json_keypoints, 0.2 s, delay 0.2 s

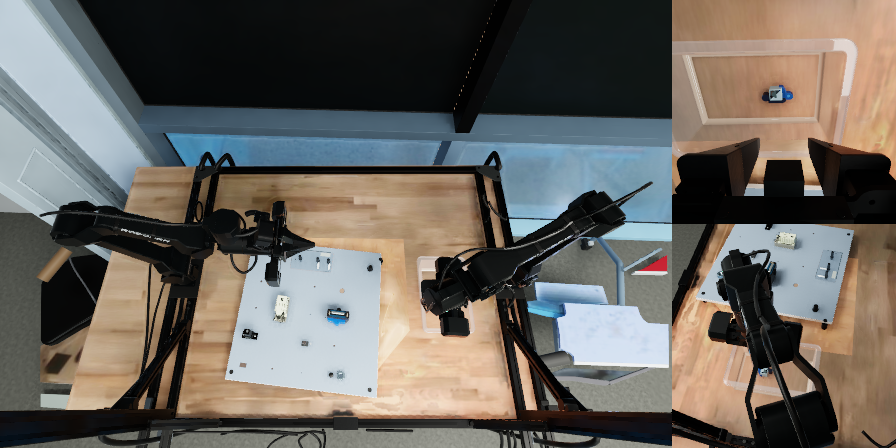R 214 93 95, 15 0 -99, 2 100 0, 48. Camera 469 334 1036, 1 -44 -90, -100 -2 -1
{"arm": {"points": [195.8, 93.5, 213.6, 213.8, 59.4, 95.0, 215.1, 127.3, 95.1]}}

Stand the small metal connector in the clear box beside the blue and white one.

{"arm": {"points": [248.5, 113.0, 216.9, 274.0, 77.6, 100.0, 276.9, 145.5, 99.9]}}
